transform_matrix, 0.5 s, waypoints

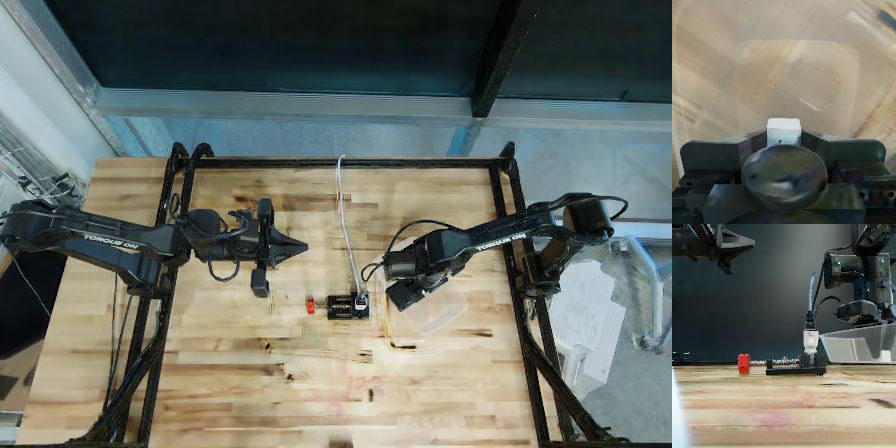R 273 13 40, 0 0 -100, 83 55 0, 28. Camera 484 327 1049, -1 -44 -90, -100 0 1
matrix: -0.552 0.834 -0.001 0.273 0.834 0.552 0.000 0.013 0.000 -0.001 -1.000 0.040; gripper: 0.028

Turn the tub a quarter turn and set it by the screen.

matrix: -0.900 0.436 0.001 0.229 0.436 0.900 0.000 0.155 -0.001 0.000 -1.000 0.052; gripper: 0.000
